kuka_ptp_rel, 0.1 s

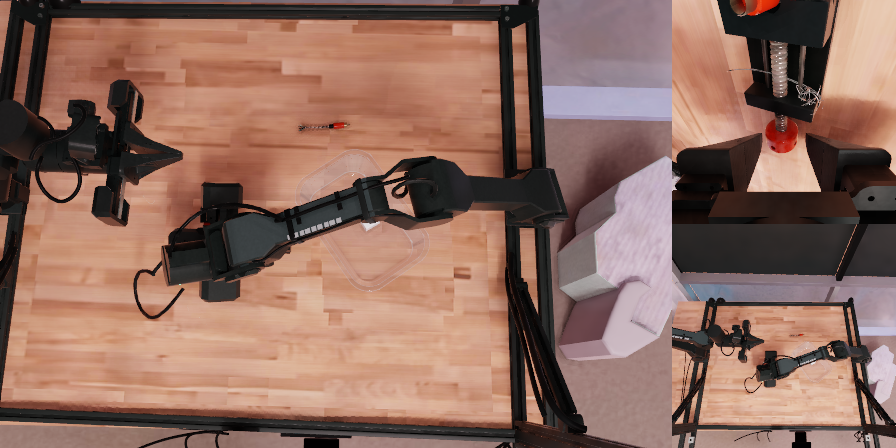R joints 14 137 110 -44 26 7, 534 60 30, 40 -35 -85, 2 93 -37, 43. Camera 319 288 1104, 1 -23 -97, -100 -3 0

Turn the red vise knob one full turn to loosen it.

PTP_REL {A1 0.90, A2 1.78, A3 1.83, A4 -1.36, A5 3.53, A6 -0.24}
GRIP(42.7)
